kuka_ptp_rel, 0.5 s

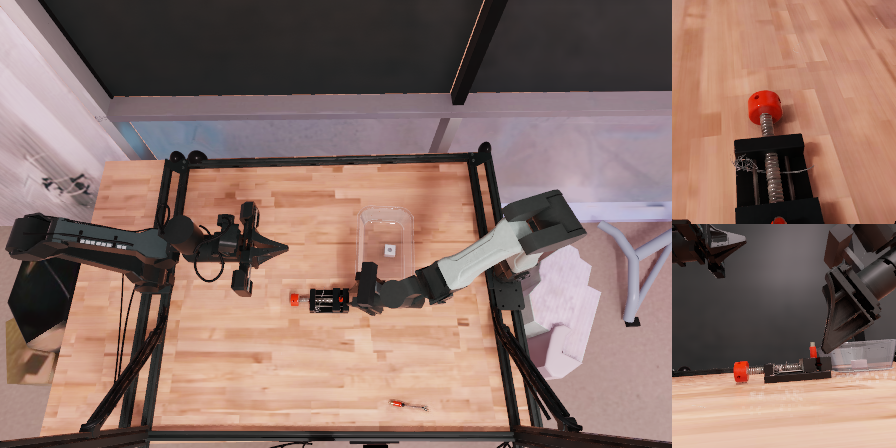R joints 19 97 39 24 25 14, 398 71 49, 85 -15 -51, -16 -99 3, 29. Camera 441 312 1067, 0 -40 -92, -100 1 0

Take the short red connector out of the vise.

PTP_REL {A1 -0.29, A2 2.00, A3 0.51, A4 1.68, A5 0.07, A6 -0.37}
GRIP(30.0)
